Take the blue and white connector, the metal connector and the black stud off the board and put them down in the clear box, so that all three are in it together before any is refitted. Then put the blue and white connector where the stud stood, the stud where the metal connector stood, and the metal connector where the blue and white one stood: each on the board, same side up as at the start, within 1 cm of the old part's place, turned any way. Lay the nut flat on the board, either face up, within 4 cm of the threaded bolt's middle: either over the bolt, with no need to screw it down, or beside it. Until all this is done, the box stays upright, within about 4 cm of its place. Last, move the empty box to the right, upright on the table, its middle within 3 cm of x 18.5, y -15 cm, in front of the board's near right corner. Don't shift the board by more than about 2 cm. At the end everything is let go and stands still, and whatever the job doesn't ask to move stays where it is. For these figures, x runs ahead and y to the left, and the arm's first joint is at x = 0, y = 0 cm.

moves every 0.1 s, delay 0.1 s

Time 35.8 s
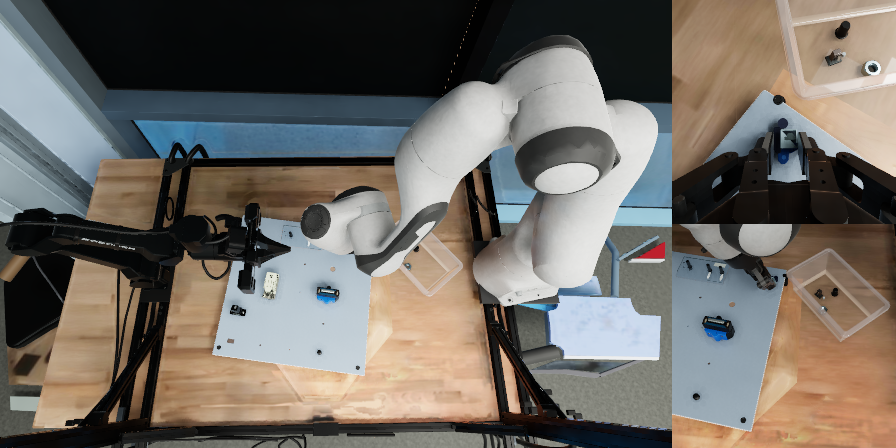C566 R516755347534593517547499412022e568604338

R499500500500500500515
R499501500500500500515
R499501500500500500515
R500500500500500500508
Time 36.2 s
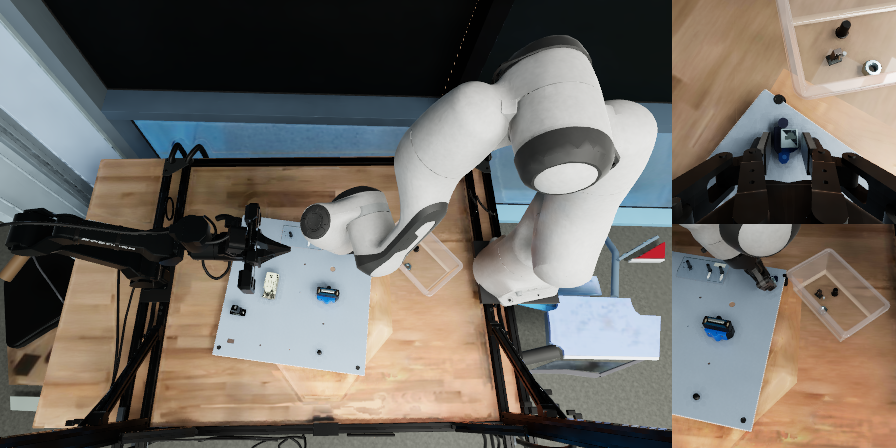C566 R516755348534593517547499412029e568604338

hold
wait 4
R500489500
R500478500
R516470500500502501500
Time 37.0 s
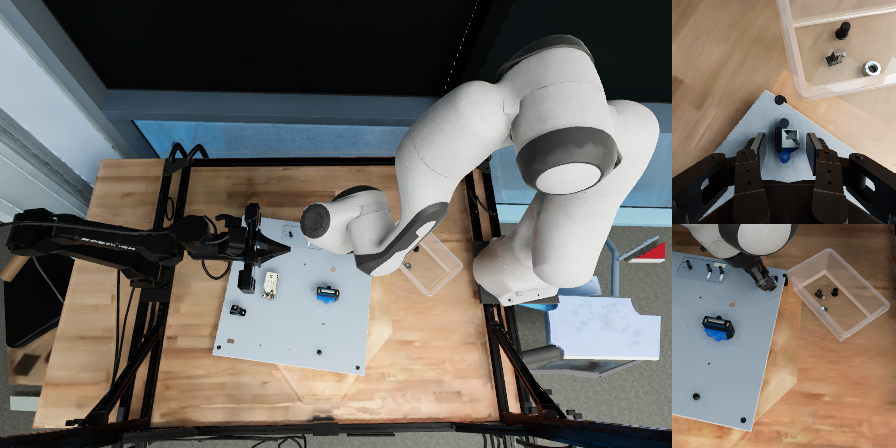C566 R516754348534593517547500411038e568603338

R534472500499504502500
R543485501499504502500
R537493502499503502500
R532500501499503502500
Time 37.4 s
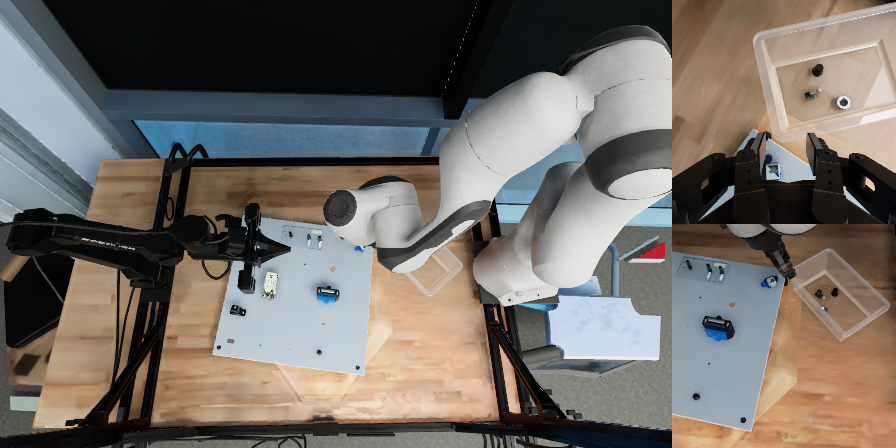C566 R527743348533593516542501409038e585596332

R533500502498504502500
R535500502498504502494
R534500502499503502494
R519501501
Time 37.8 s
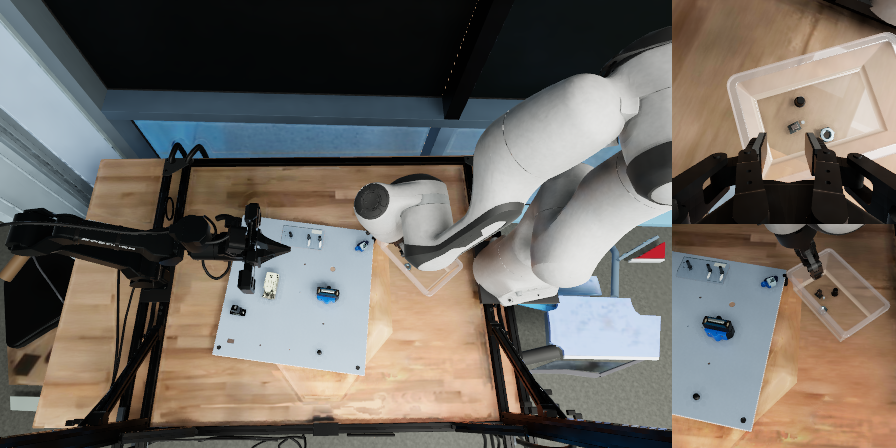C566 R543743348531594513537500407033e597593328

R516504501499502501500
R515507501
R520509501499502501500
R512505501
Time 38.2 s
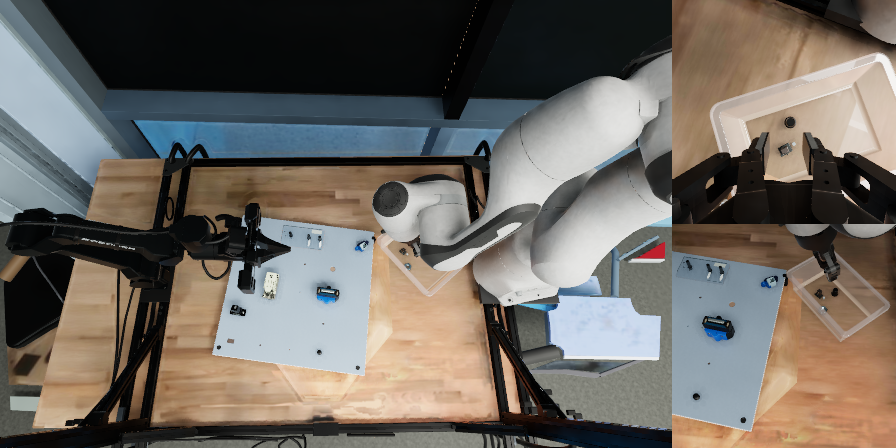C566 R549745348531594511534499406031e601593327

R505505502
R502508502500501501500
R503511501
R503510501
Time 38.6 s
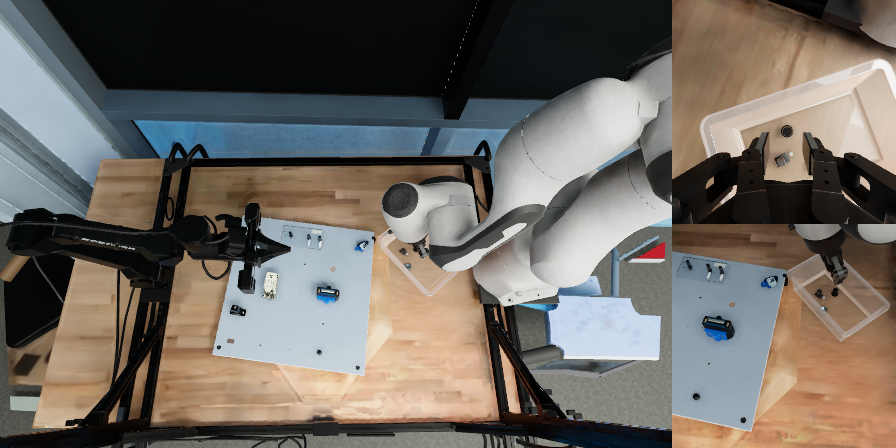C566 R553748348530595510533500406031e601593327

R502507501
R502507501500501500500
R502508501
R502507501
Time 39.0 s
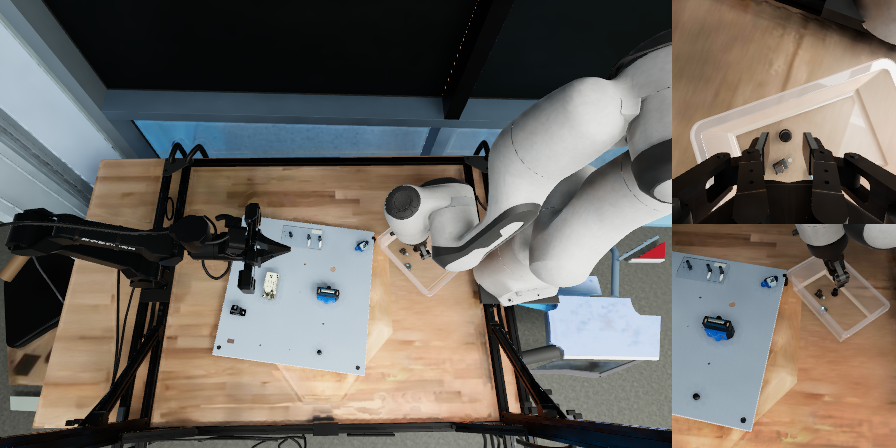C566 R555750348530595510532500405031e598593329

R500504501
hold
hold
hold
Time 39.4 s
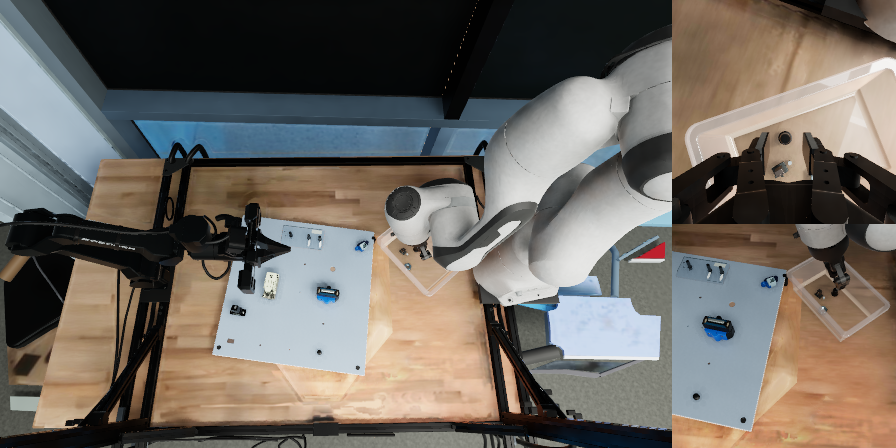C566 R555752348530595510532500405031e595593330

R499508501
R499515501
R500518500
R499514500
R499508501
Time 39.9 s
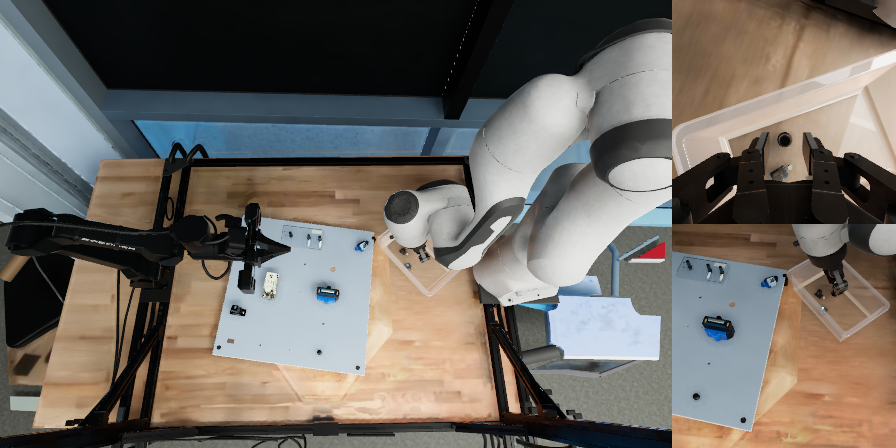C566 R555757348530595510532500405031e588595334

R499507501
R499507501
R499508501
R500508500
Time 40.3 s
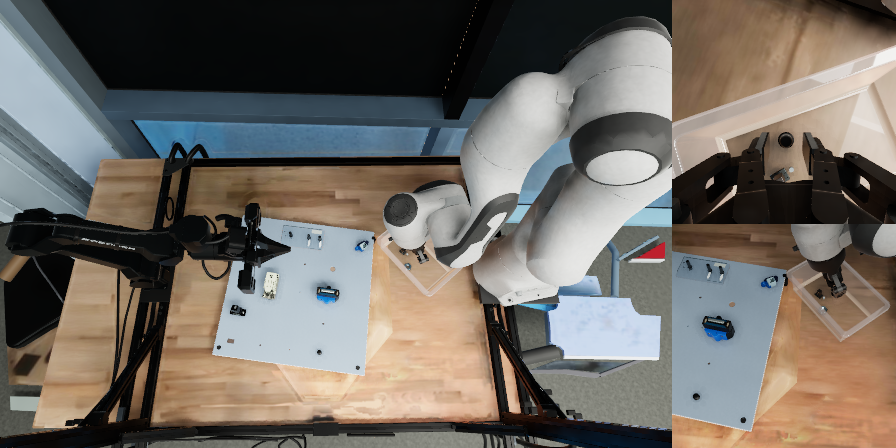C566 R555760348530595510532500405031e585596336

R500508500
R499505500500501500469
R499502501500501500469
R499500500500500500472
